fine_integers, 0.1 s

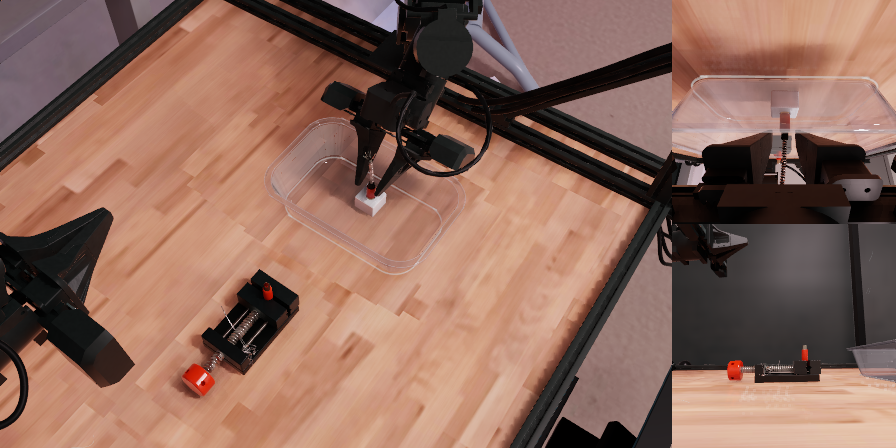R 234 66 48, 72 0 -69, 0 100 0, 24. Camera 690 336 740, -46 -32 -83, -57 82 0
23399,6643,4845,-9,23357,-63,2377

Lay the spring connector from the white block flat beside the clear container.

23399,6643,4845,-9,23357,-63,0
